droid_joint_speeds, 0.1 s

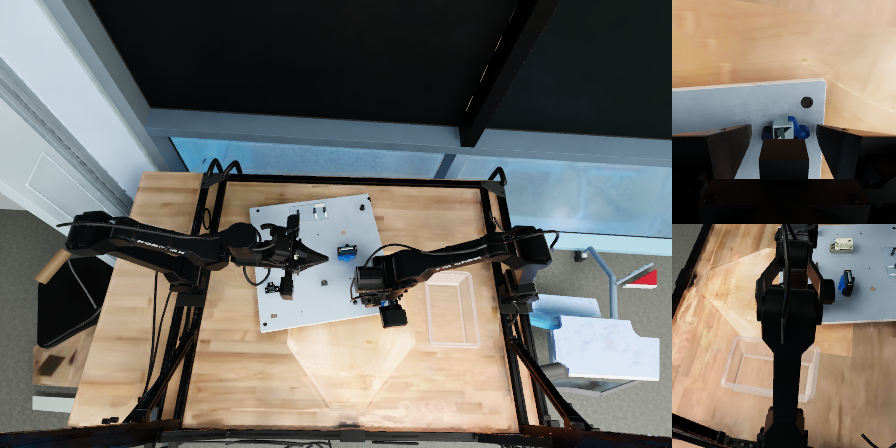R joints 5 112 78 -52 0 -3, 372 34 47, 8 1 -100, -15 99 0, 57. Camera 525 308 1057, -2 -44 -90, -100 -3 3

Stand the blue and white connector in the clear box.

[0.00, -0.05, -0.07, 0.07, 0.01, 0.00, 0.78]
